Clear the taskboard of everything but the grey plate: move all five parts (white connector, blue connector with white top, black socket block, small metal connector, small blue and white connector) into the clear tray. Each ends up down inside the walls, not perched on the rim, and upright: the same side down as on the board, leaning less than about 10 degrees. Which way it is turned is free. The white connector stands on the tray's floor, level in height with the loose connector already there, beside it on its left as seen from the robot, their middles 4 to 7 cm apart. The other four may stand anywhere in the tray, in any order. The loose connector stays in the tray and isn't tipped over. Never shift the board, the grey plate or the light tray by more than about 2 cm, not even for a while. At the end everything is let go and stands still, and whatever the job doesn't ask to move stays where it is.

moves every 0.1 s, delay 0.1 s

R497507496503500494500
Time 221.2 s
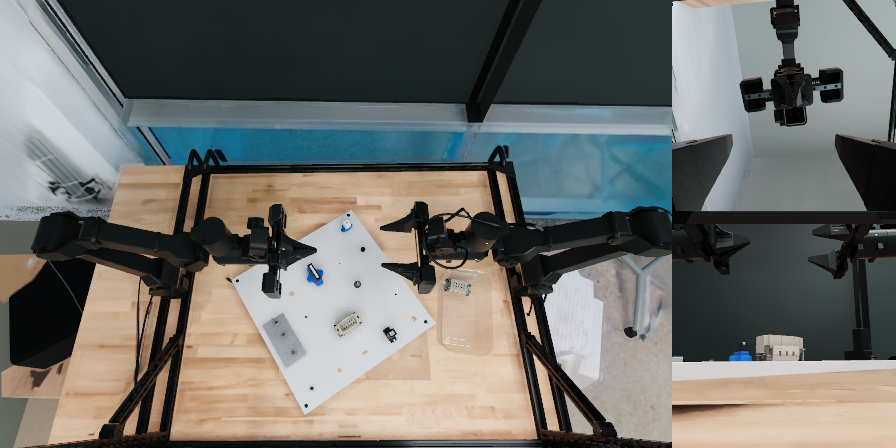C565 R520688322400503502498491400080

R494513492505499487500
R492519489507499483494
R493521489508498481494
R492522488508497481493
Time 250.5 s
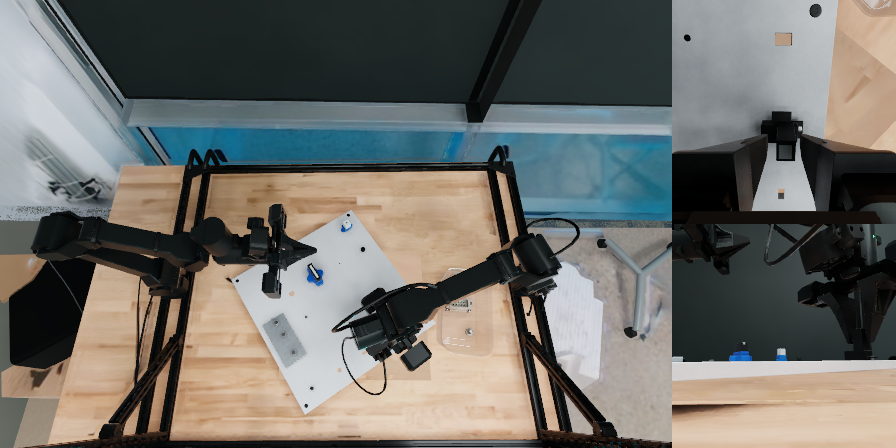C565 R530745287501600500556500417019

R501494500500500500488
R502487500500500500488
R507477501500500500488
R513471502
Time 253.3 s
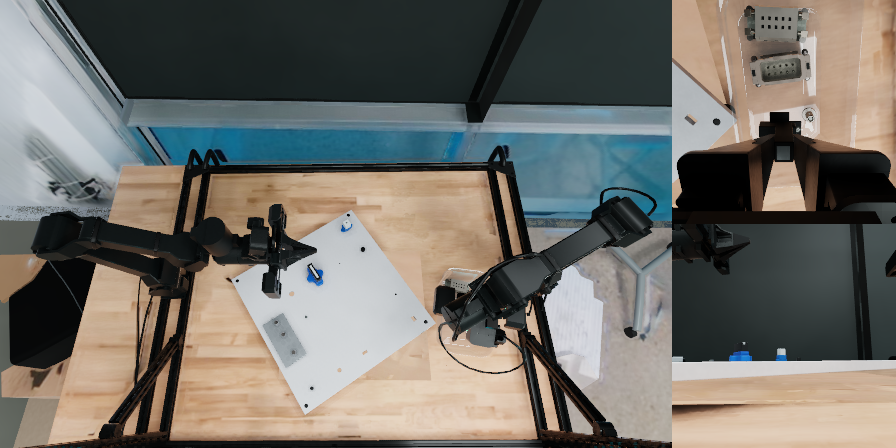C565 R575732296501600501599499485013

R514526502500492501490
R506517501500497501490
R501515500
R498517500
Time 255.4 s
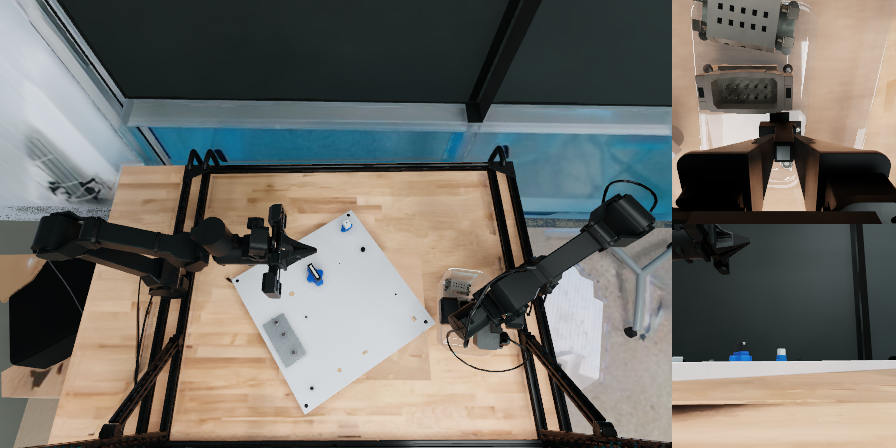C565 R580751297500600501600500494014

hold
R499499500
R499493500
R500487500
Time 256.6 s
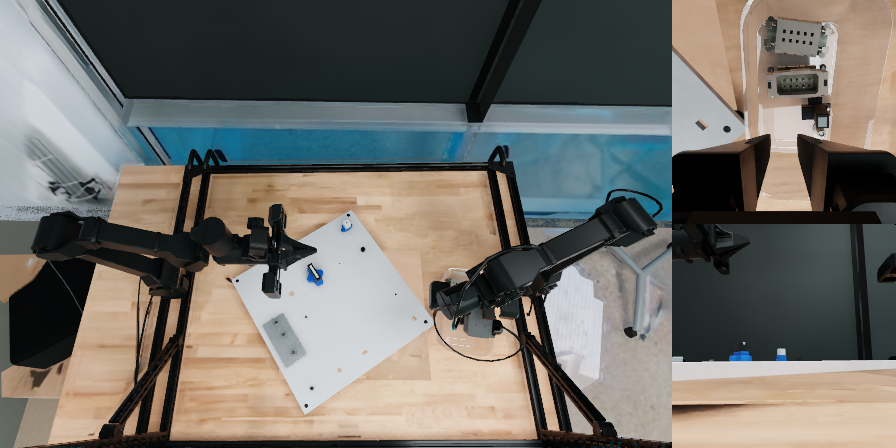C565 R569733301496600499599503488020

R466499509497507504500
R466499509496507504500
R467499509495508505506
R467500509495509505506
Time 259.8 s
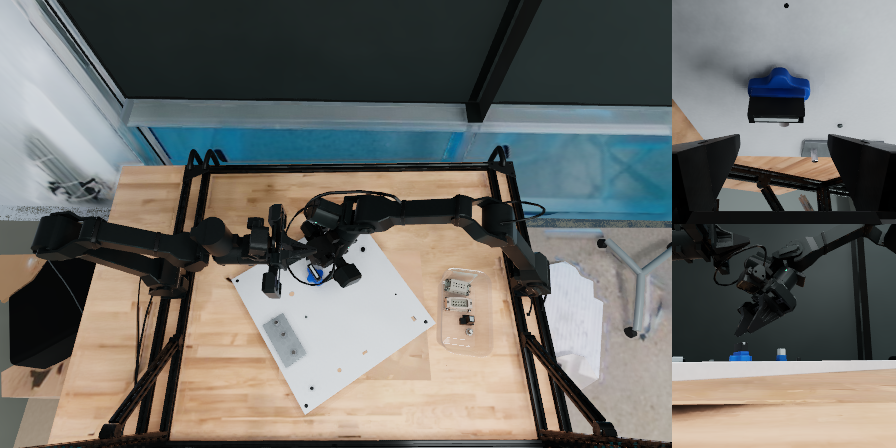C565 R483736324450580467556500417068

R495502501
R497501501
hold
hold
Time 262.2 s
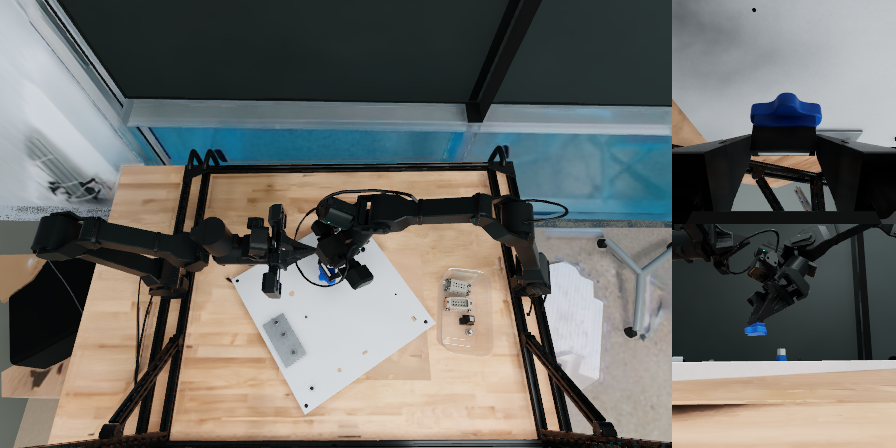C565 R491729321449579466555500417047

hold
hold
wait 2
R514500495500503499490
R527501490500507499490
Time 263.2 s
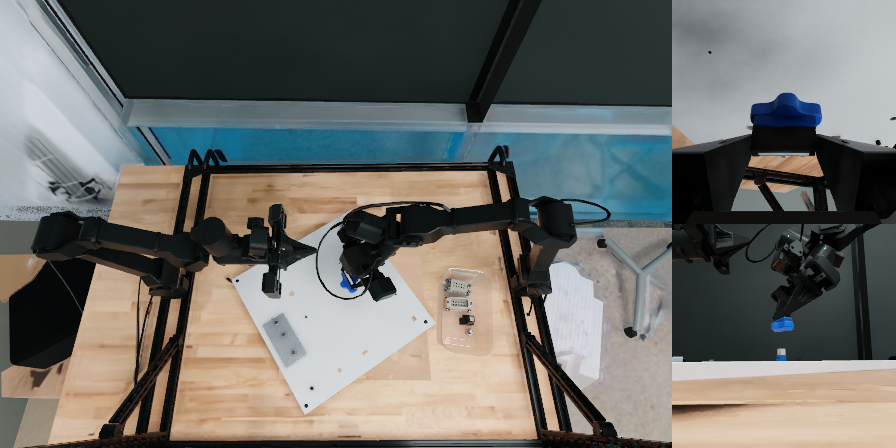C565 R507729315447581475542499409047

R534501487500510499490
R533501487500510499490
R534501488500511499490
R533500487500511500490
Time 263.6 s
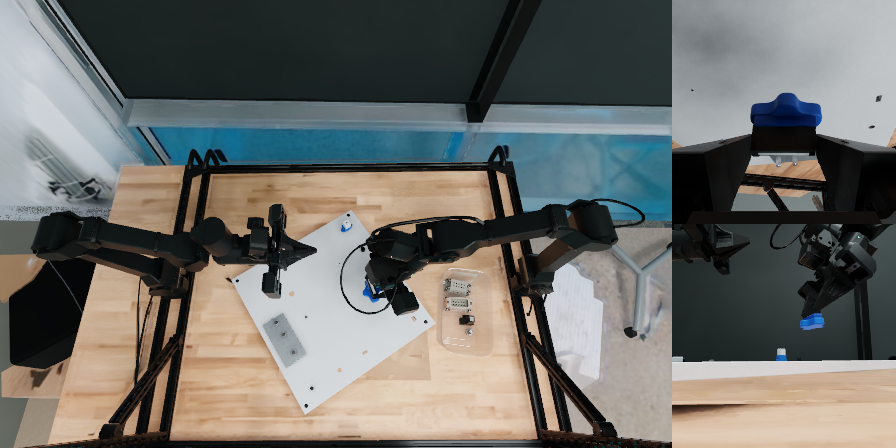C565 R519729310445582482531500405047

R533501487500511500490
R533500487499511501490
R534501488499512501490
R534502487499512500490
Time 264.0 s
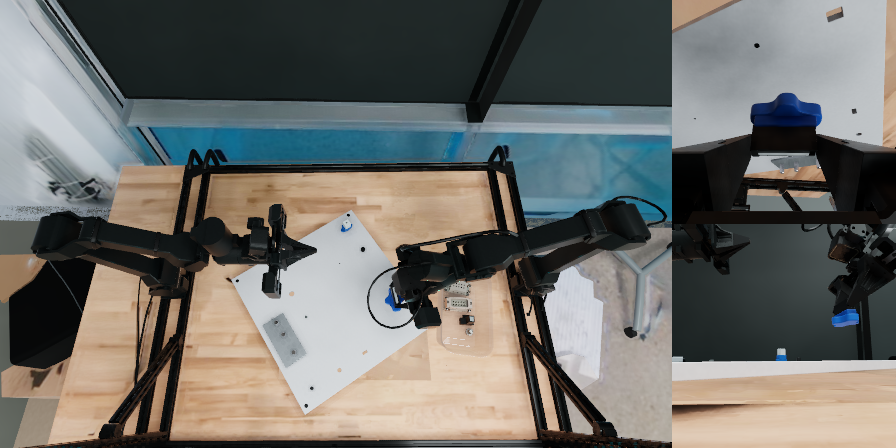C565 R532728305443581491516500401047

R534502488500511500490
R534501488500510501490
R534500487499508501490
R534501486499507501490
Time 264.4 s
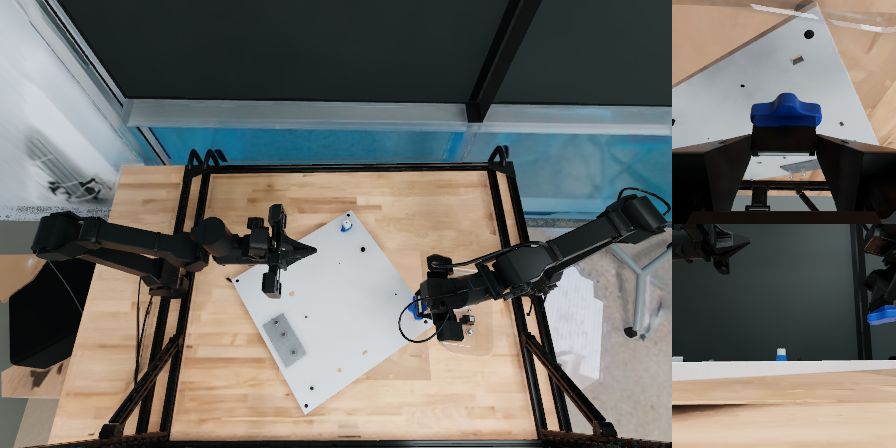C565 R546728300441581499502500400047

R534502487499507501490
R534502487500506501490
R533506488499505500490
R531510488499505501490
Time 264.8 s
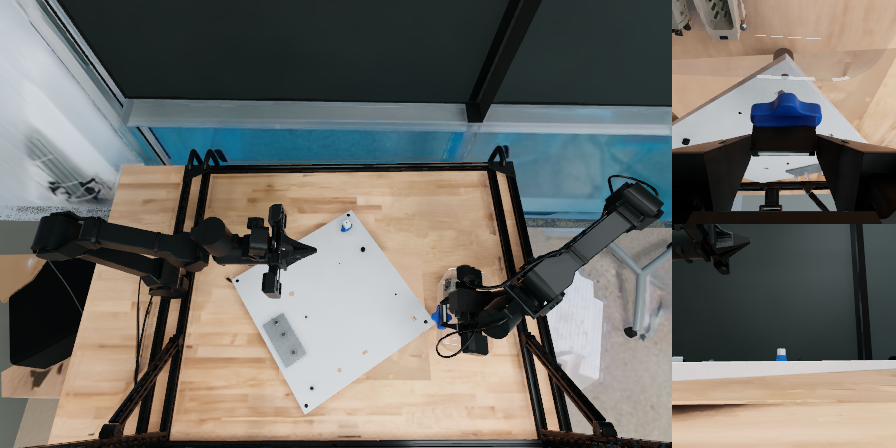C565 R559729295440580504493500400047

R523521491500504500490
R515527494
R507519498
R502517499
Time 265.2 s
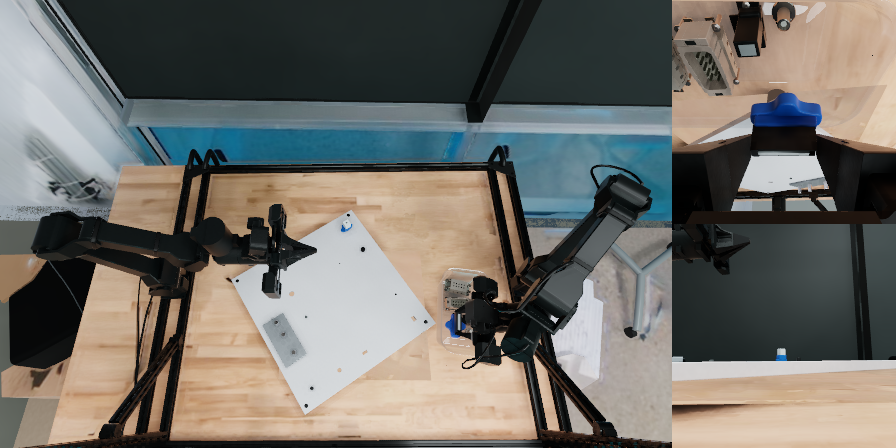C565 R567736292440579507488500401047

R499519500
R500520500
R501514500
R500511499
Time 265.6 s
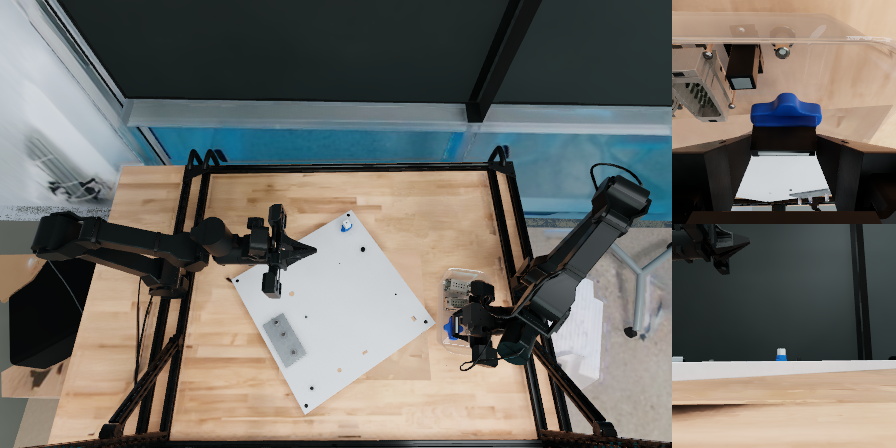C565 R568743292440579507488500401047

R500510500
R500509500
R500507500
R500506499
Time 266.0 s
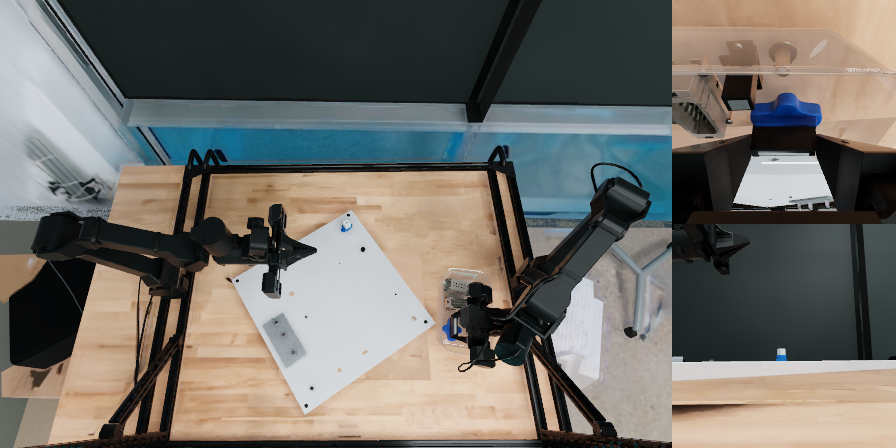C565 R568747292440579507488500401047

R500507500
R499505500
R500504501
R500503500
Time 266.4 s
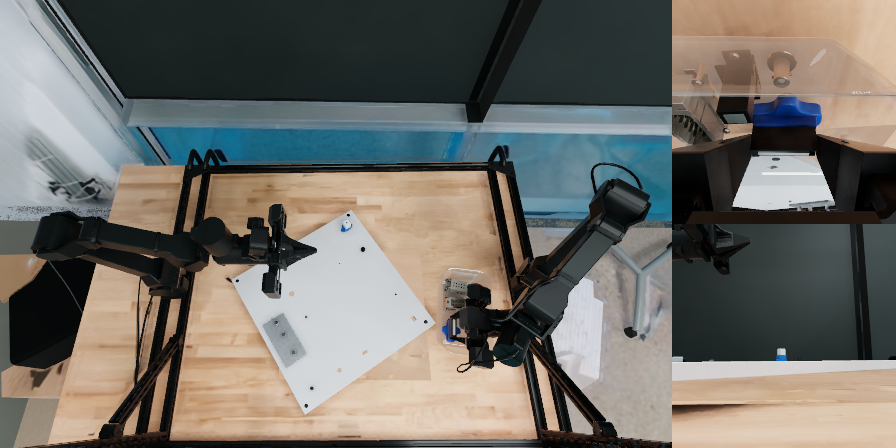C565 R568749292439579507488500401047

R500503500
hold
hold
hold
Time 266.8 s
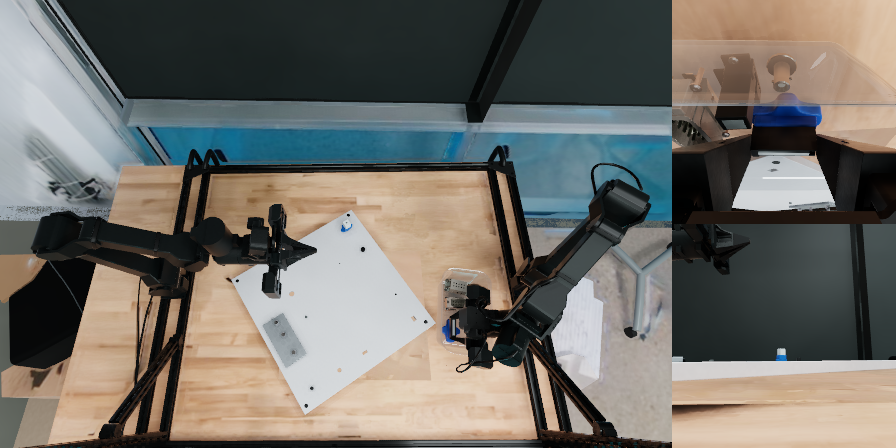C565 R568750292440579507488500401047

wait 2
R500501500500501500514
R500501500500501501507
hold
R500499501
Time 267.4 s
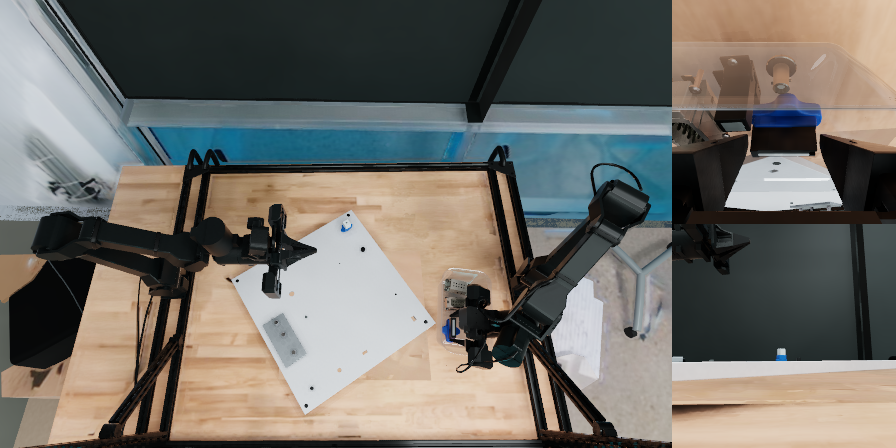C565 R568750292439579507488500401054

R500493500
R500486499
R498474502500499499500
R495464505
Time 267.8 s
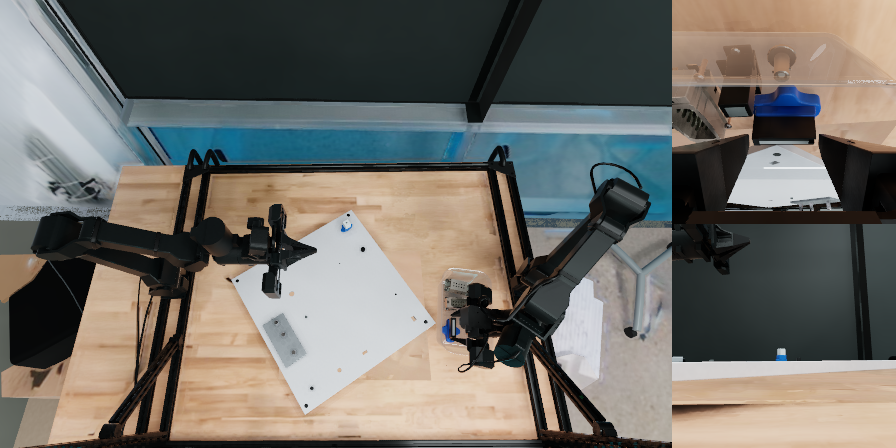C565 R568746292439579508487500401054

R488466513500498499500
R483474519501497499500
R477484524501496498500
R476491525502495498500
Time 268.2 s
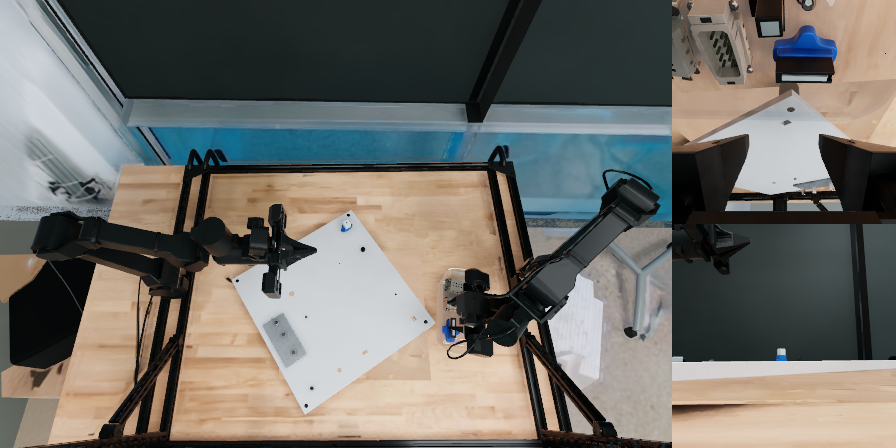C565 R562735298441580506490501400054

R476497526502495497500
R476498526502494497500
R475498526502494497500
R475499526502493496500
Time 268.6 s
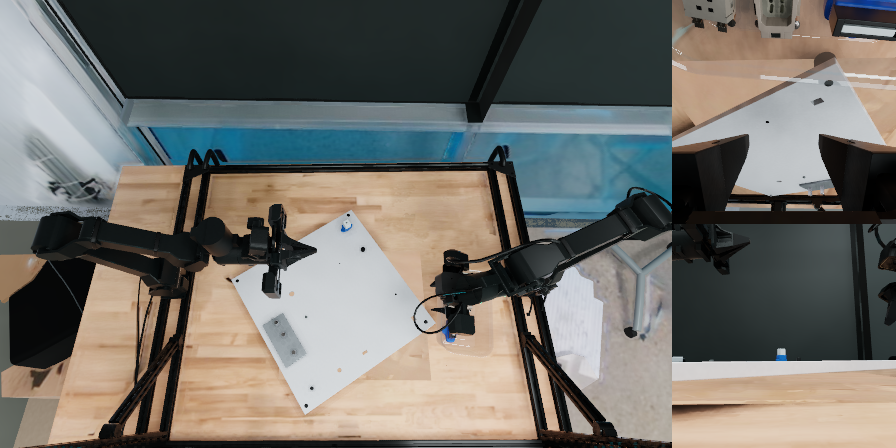C565 R552734309445583503498503400054

R475500526503492495500
R475500527502492495500
R475499526502490496494
R475499526502490495494
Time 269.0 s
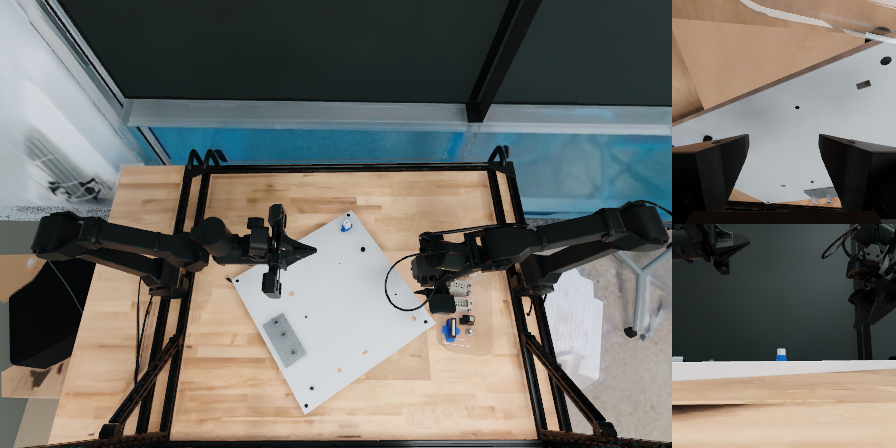C565 R543734318450586500508505400053

R476499526502490495494
R476500527502490494500
R475499527502489495500
R475498526501489495500
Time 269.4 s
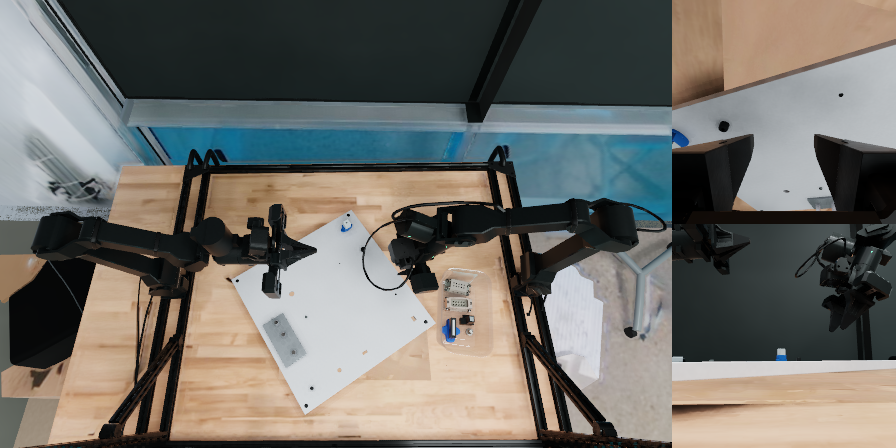C565 R533734329457590495522505403047

R476500526501490495500
R476500527501490496500
R475501527501490496494
R475500526500490496494
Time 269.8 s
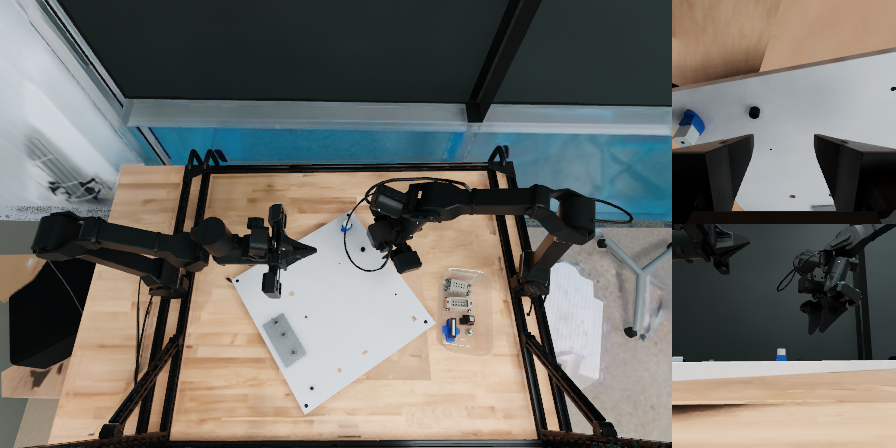C565 R523734339464593490536504407046

R476501526500491496495
R475501527501492497500
R477502525501493498500
R481502522500495498500
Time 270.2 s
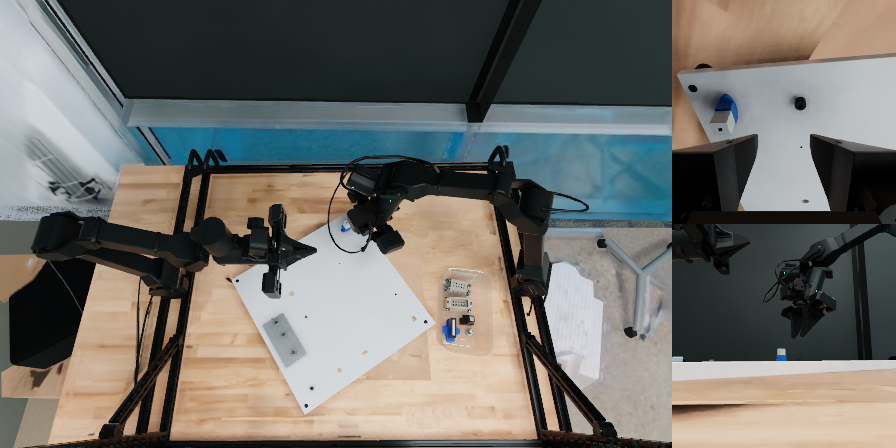C565 R513735350470594486547502412040

R485502515500495498500
R492501509
R493501508
R492502508
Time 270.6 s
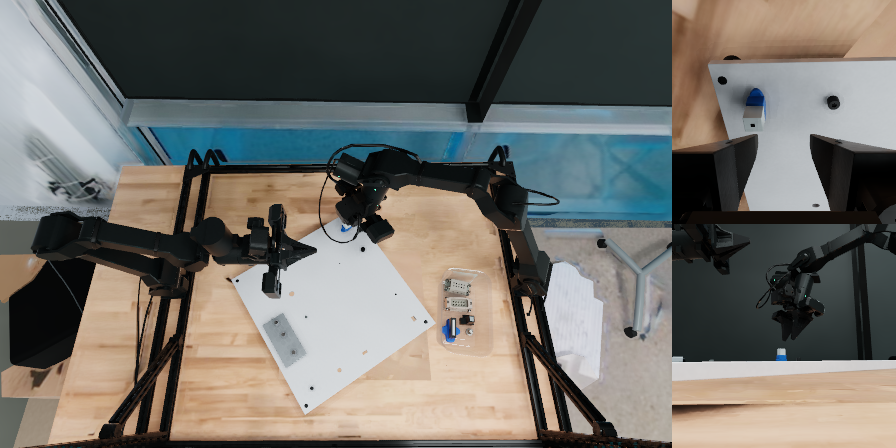C565 R508736355473595484552501415040

R493502508500499499500
R494501507
R495501506500499500500
R496501505
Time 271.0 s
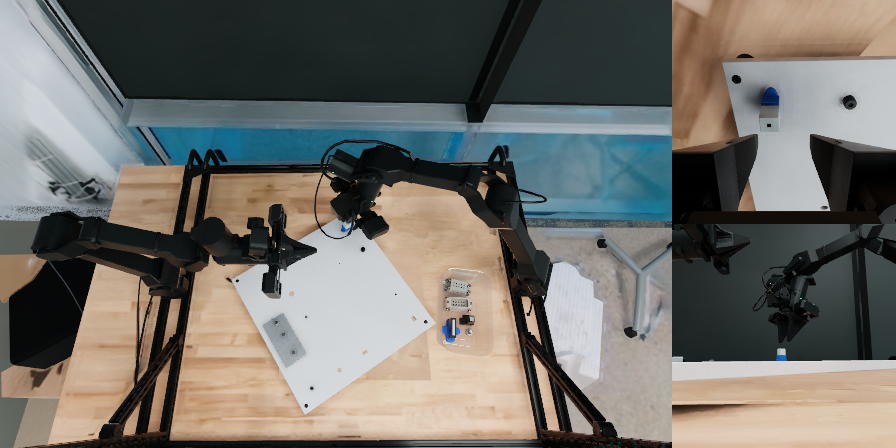C565 R505737358474595484553500415040

R496501504500499500500
R496501504
R496501504500498500500
R498500503
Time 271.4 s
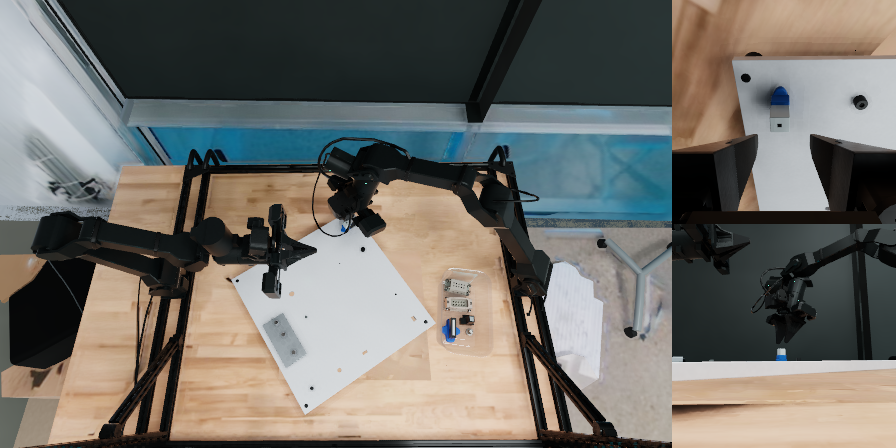C565 R504738360474595484554500416040

hold
hold
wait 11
R500506500
R499511500
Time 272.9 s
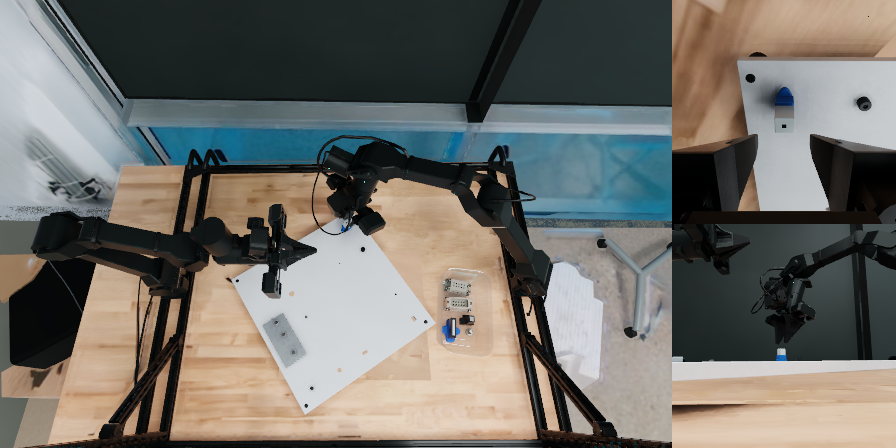C565 R503738360474595483555500416040

R500516499500501499495
R500516499499500500495
R500512500500500500488
R500508499500500500490
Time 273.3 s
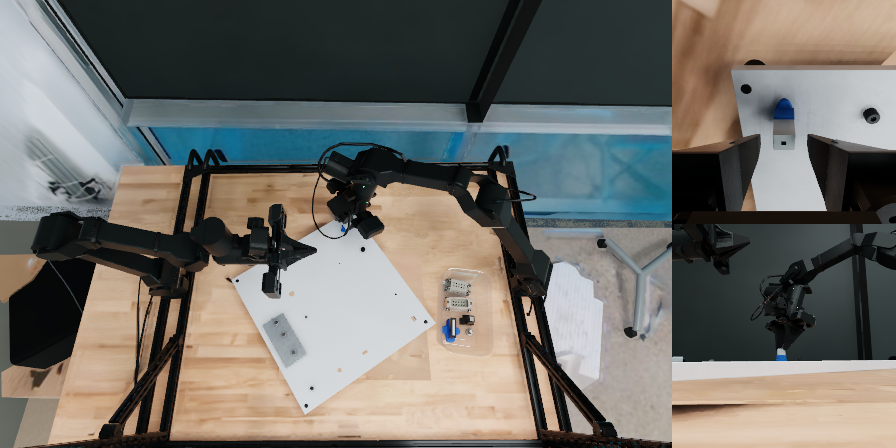C565 R503743360474595483554500416034

R500505499500500500474
R500503499500500499479
R500493499500500500490
R500486499500500500491
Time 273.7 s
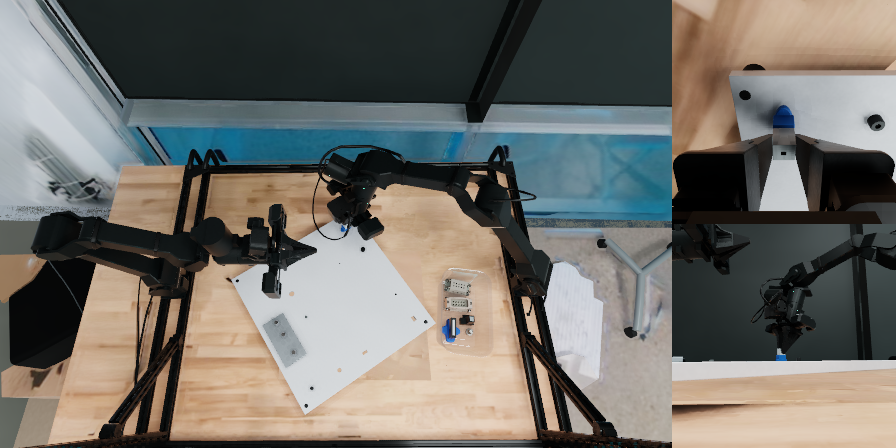C565 R503745360474595483554500416016

R504476495500500500491
R509470490500500500491
R517472480
R524473474
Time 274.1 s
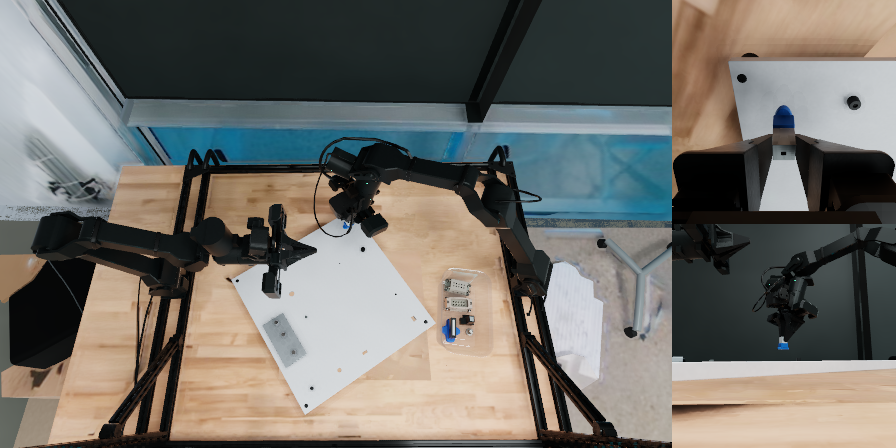C565 R506735358474595483554500416016

R517485483
R506496494
hold
hold
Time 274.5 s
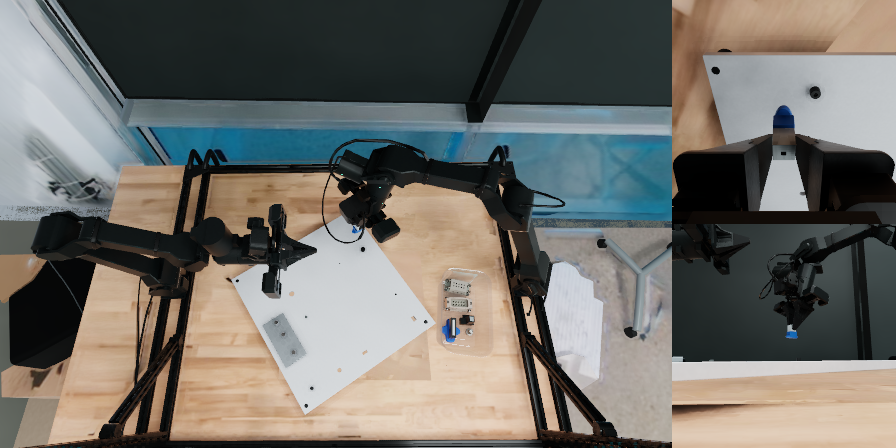C565 R511730352474595483554500416016

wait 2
R510500490499502500490
R519501480499505500490
R525501475499506500490
R525502474500506499490
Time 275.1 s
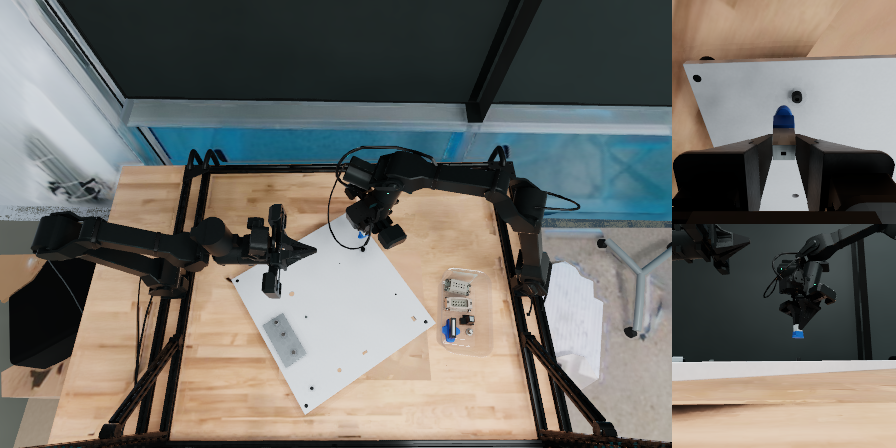C565 R517730346474595484550499413016

R525502474500506499490
R524502474500507500490
R525502474499507500490
R525501475500507500490
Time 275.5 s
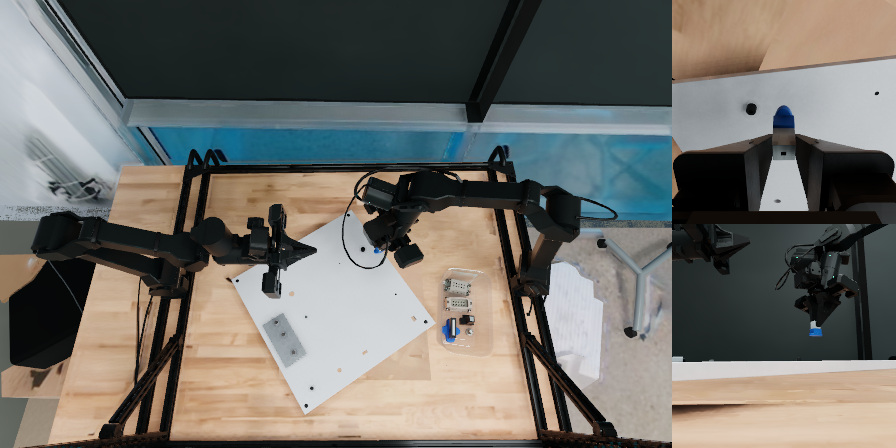C565 R527730336473595487542499409016

R525501475500507500490
R525502475500507500490
R526501475500507500490
R525501475499508500490
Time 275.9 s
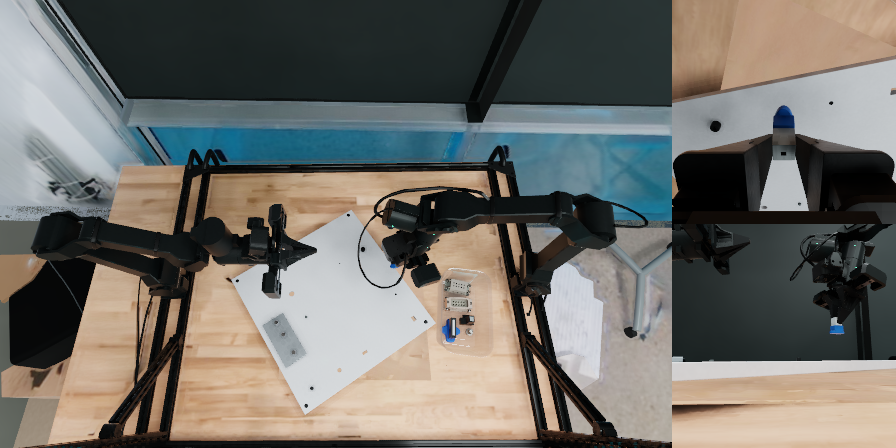C565 R536730327472595490534500406016

R525501475499508500490
R524500474499508500490
R525501475500508499490
R525501474499507500490
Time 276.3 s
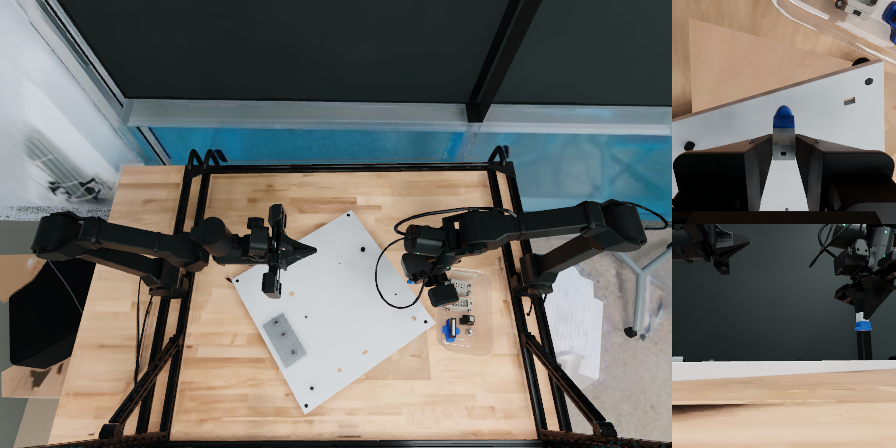C565 R546730317471595492524499403016

R525501474499507500490
R526502474499508500490
R526501474499507500490
R526501475500506500490
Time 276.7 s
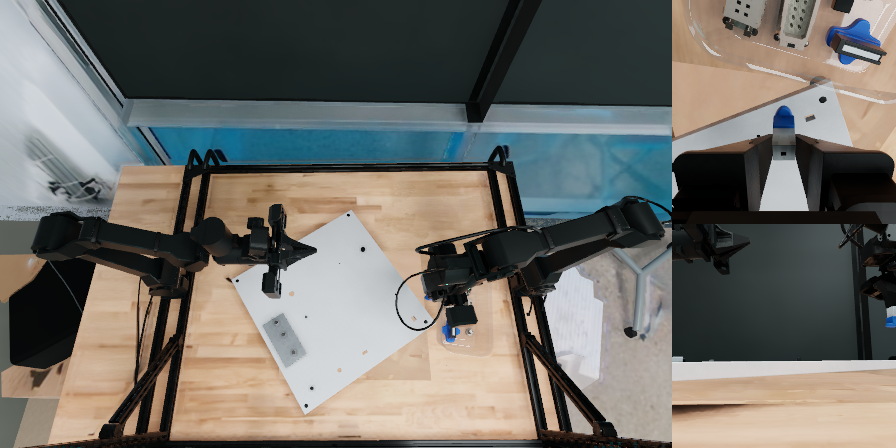C565 R556731307470595495514499401016

R525501475500506500490
R525501474499505500490
R525501475499505500490
R525502475499504500490
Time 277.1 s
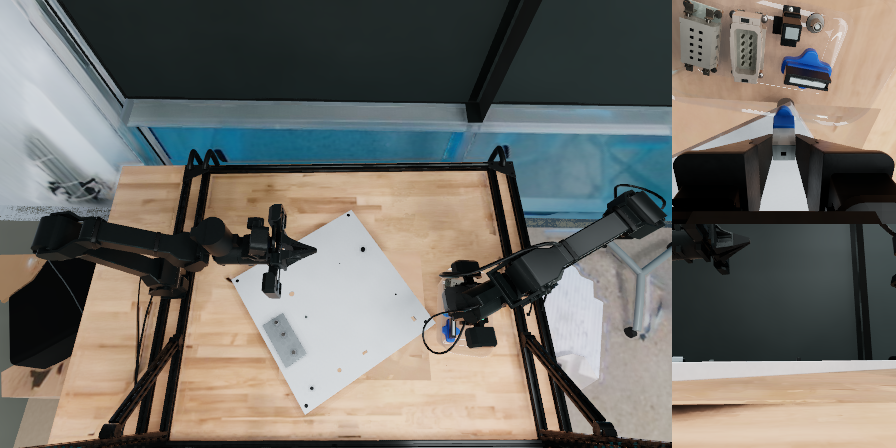C565 R566731296469595497507499400016

R525506476500504499490
R524509476499504500490
R518518482500503500490
R512526488
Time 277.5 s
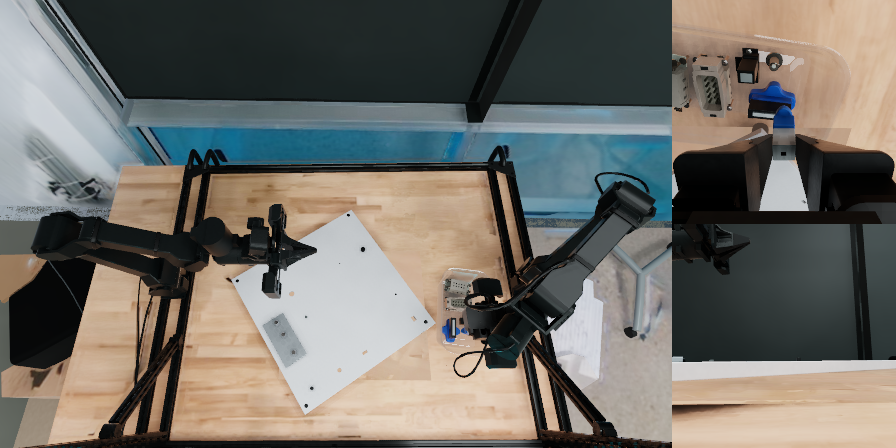C565 R575733287469595499501499400016

R506518494
R502516498
R500518499
R500520500
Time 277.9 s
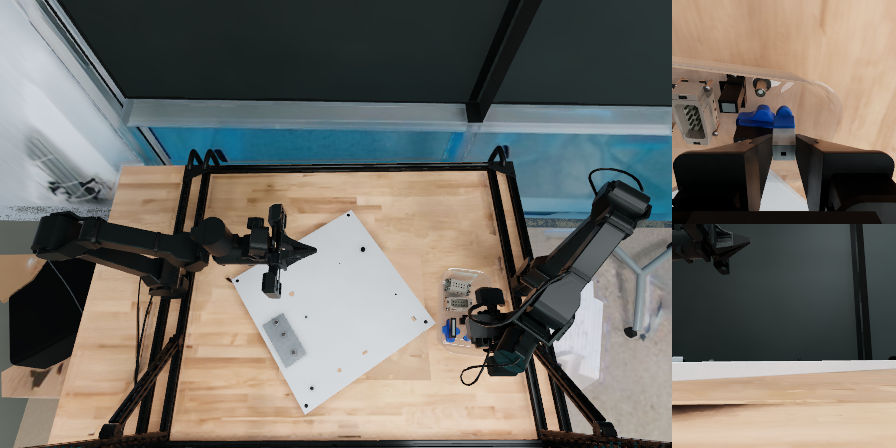C565 R578741285469595499501500400016

R499513500
R500511499
R500510500
R501509500
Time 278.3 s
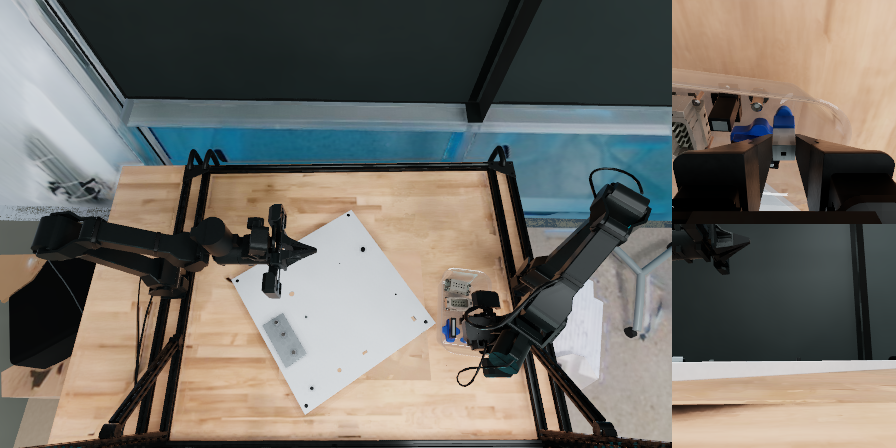C565 R577746285469595499501500400016

R500507500
R500507500
R500507500
R500506500
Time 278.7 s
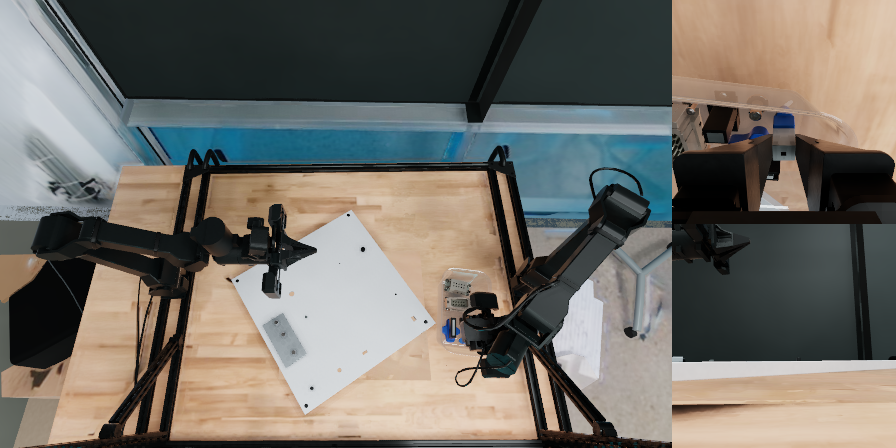C565 R577750285469595499501500400016

R501505500
R500504501
R500503500
R501501500
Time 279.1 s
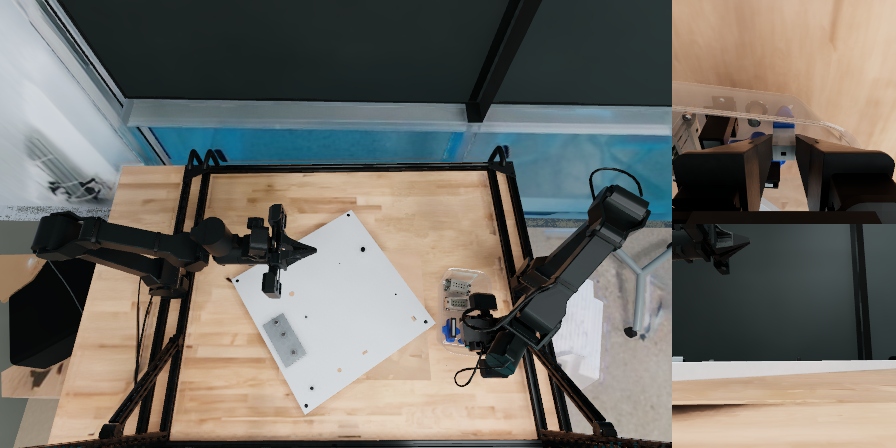C565 R577751285469595499501500400016

hold
hold
hold
hold
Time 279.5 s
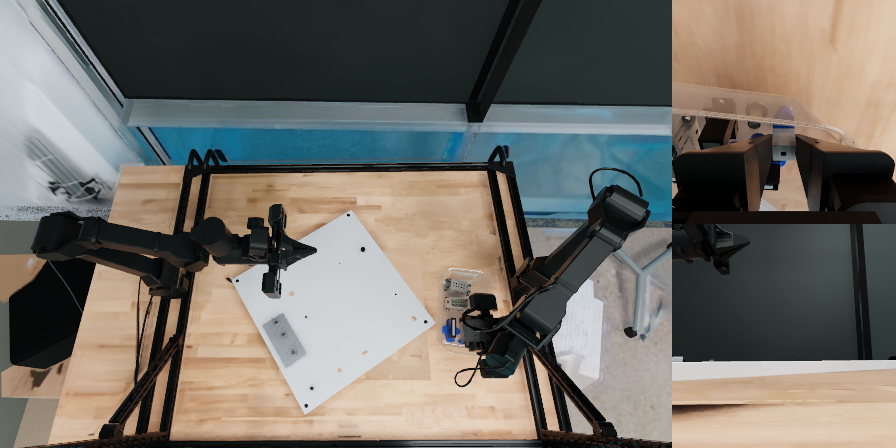C565 R578751285469595499501500400017

R499500500500501500514
R499500500499501500507
hold
R501500501
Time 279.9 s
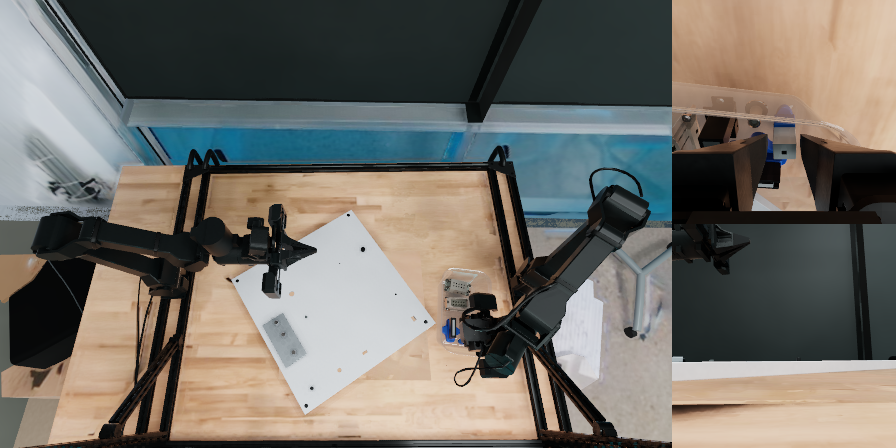C565 R577751285469595499500499400024

R501494500
R501488500
R500473503
R500461505
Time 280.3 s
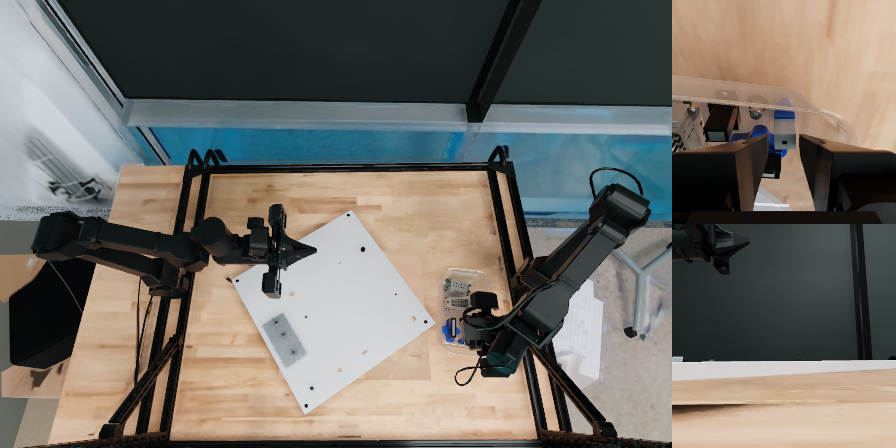C565 R577747285468595499500499400023

R497456515
R498460526
R496465531501499500512
R496471532501499500512
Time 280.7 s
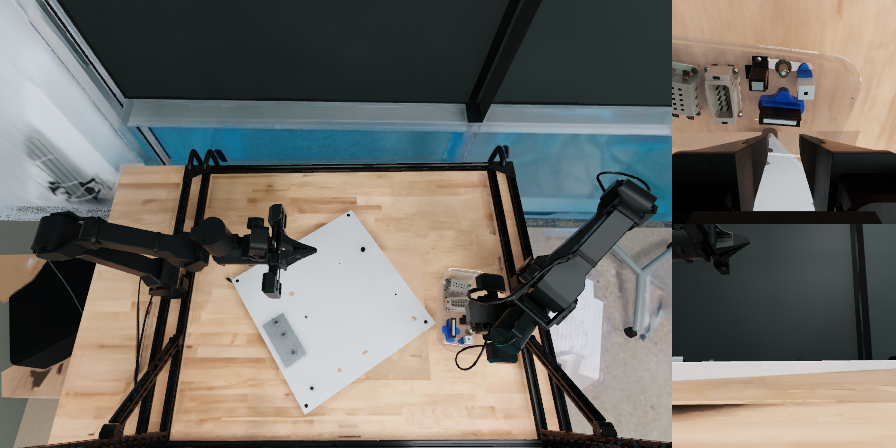C565 R576731292469595499499499400025

R496476531500500500524
R496479530500500500517
R497480529501499500526
R496480529501500500517
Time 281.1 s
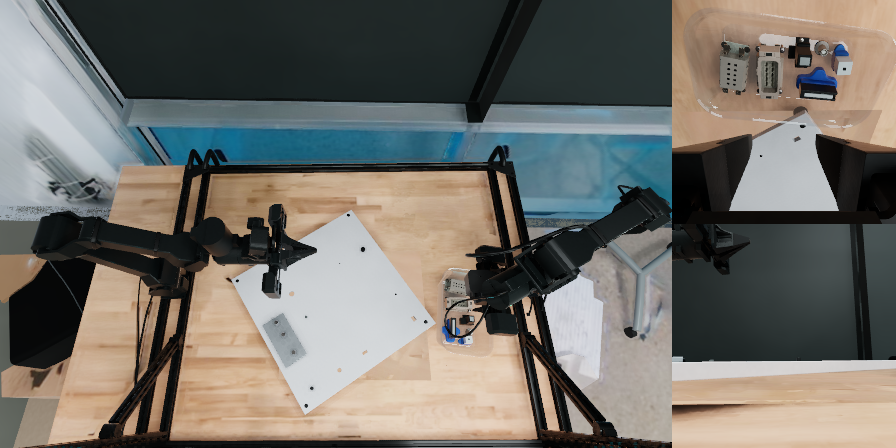C565 R574721305469595499500499400053

R496481526500500500523
R496482525500500500515
R498491514500500500509
R500497504
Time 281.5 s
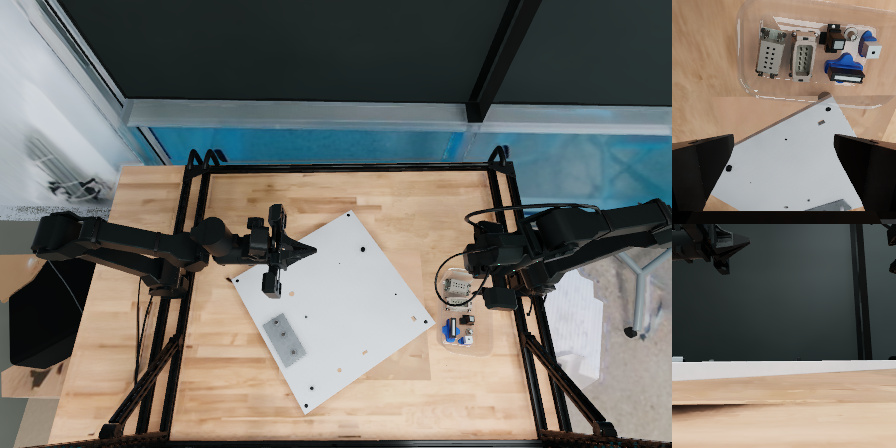C565 R573713315468595499501500400079

hold
hold
hold
hold
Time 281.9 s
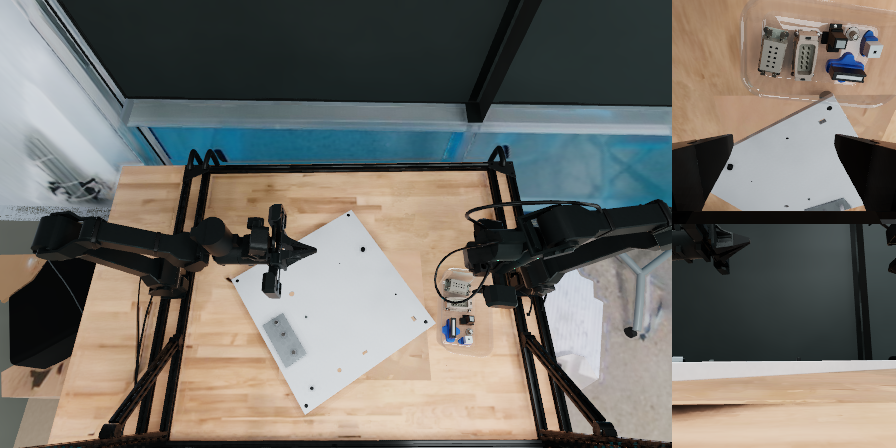C565 R573714315468595499499499400079

hold
hold
hold
hold
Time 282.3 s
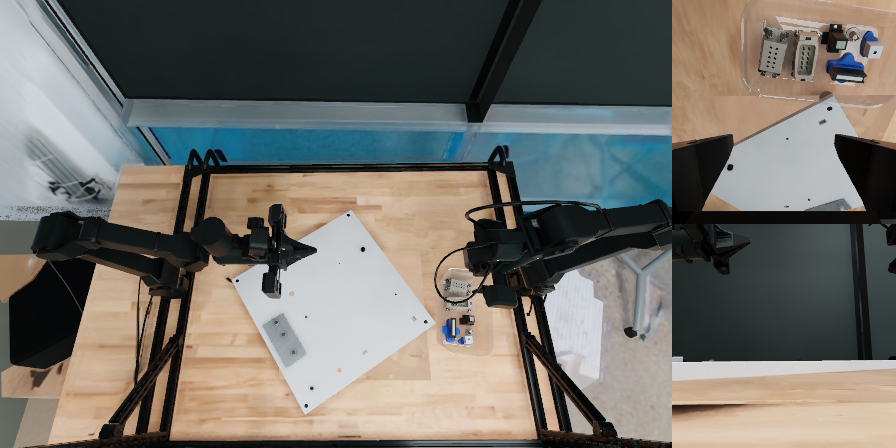C565 R573714315468595499499499400079

hold
hold
hold
hold
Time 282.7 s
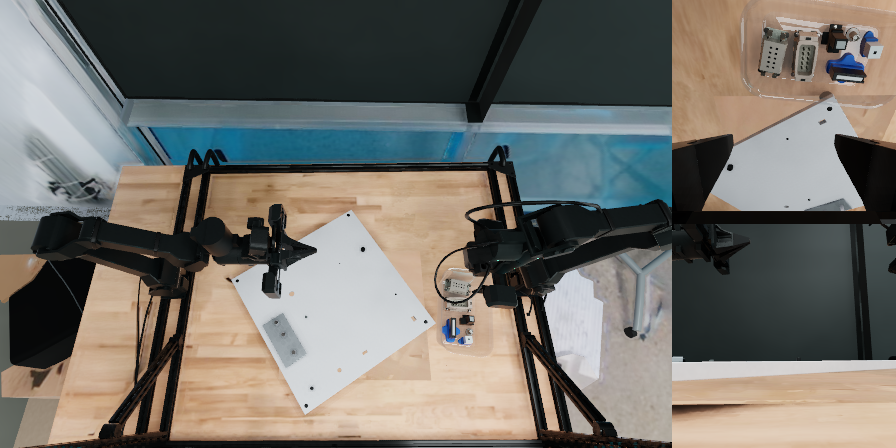C565 R573714315468595499499499400079

hold
hold
hold
hold
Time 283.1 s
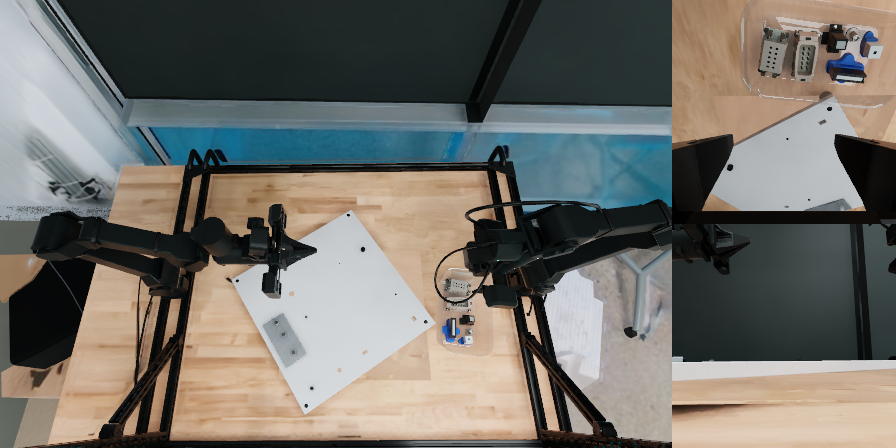C565 R573714315468595499499499400079

done
